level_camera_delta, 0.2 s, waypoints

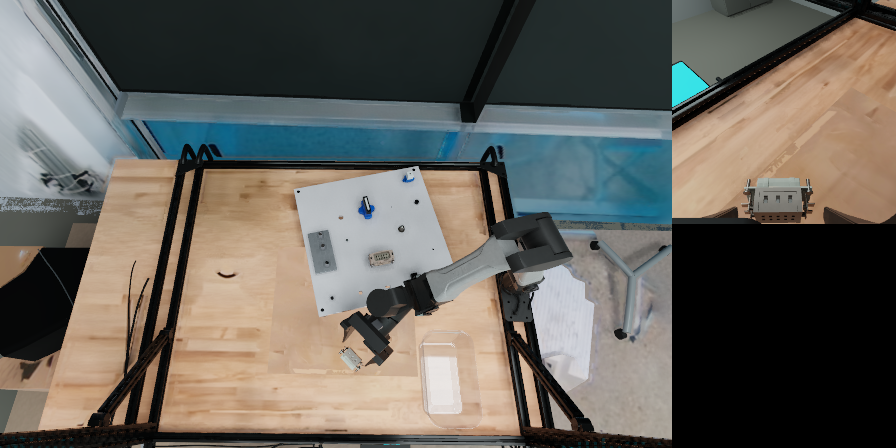R 53 1011 129, -61 54 -58, -69 0 73, 74. Camera 1047, 0 91 42, 100 0 0

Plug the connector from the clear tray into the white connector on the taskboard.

R502502499500500499499
